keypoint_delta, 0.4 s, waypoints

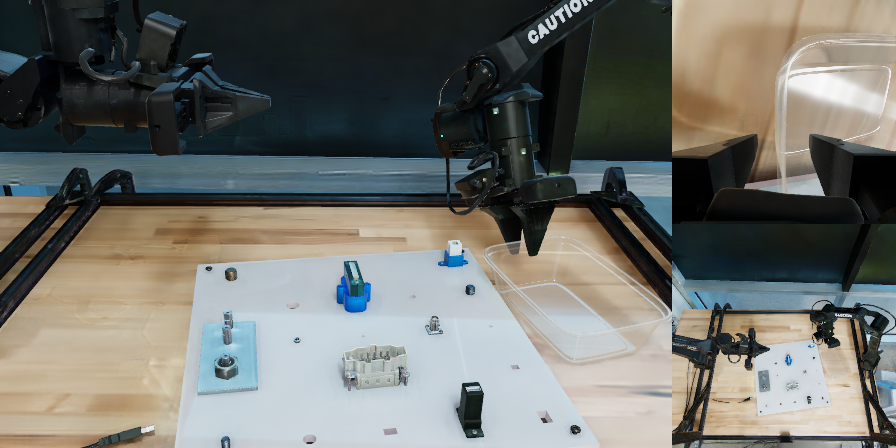R 253 410 765, 13 91 -40, 27 -42 -86, 41. Camera 464, 0 44 90, 100 0 0

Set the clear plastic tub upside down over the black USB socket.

R502508497511484464489518534
